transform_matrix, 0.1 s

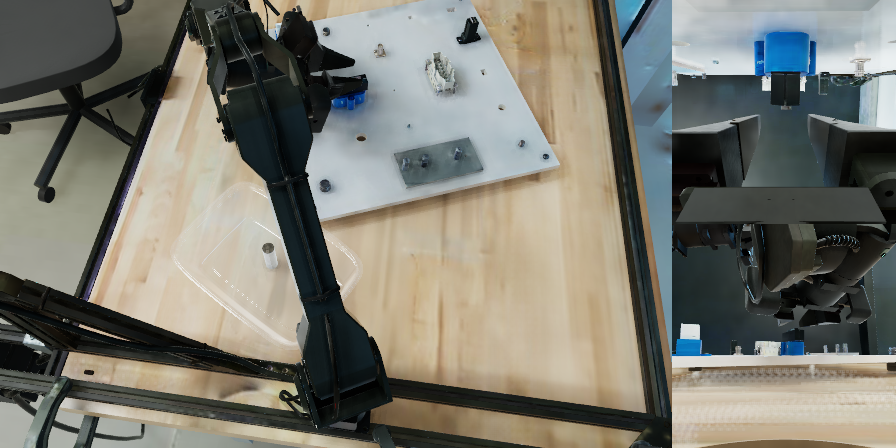R 453 52 87, 36 -88 -30, 93 38 0, 37. Camera -122 -7 692, 47 7 -88, 14 -99 0
matrix: -0.111 0.926 0.361 0.453 0.282 0.378 -0.882 0.052 -0.953 0.003 -0.303 0.087; gripper: 0.037

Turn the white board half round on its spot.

matrix: -0.119 0.925 0.361 0.452 0.277 0.380 -0.883 0.051 -0.953 -0.005 -0.302 0.085; gripper: 0.036
